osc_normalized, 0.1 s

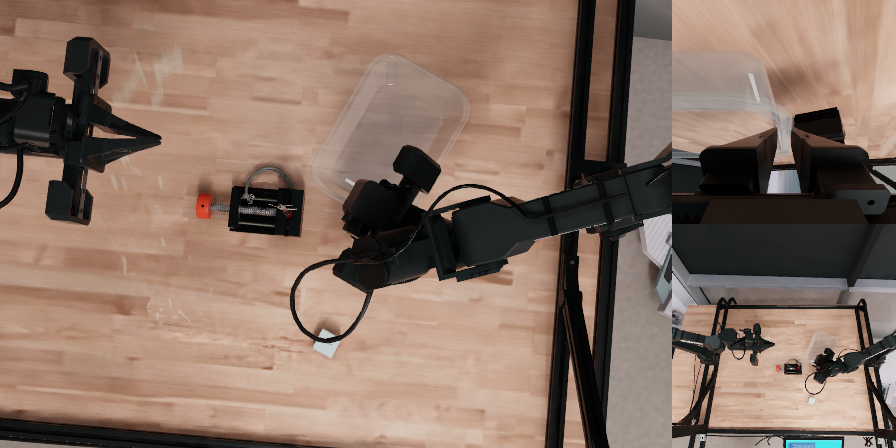R 324 35 55, 60 -27 -75, 41 91 0, 12. Camera 336 136 1054, 1 -7 -100, -100 -10 0

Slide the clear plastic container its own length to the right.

[0.001, -0.078, 0.002, -0.010, 0.002, 0.005, 1.00]
